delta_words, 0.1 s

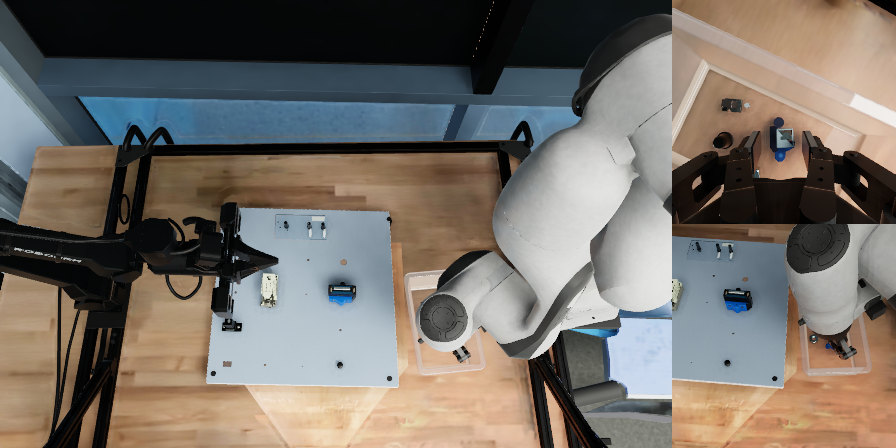R 235 1052 210, 22 97 13, 51 0 -86, 37. Camera 1080, 1 92 39, 100 -1 0

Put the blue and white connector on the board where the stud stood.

R down 5 tipaway 0
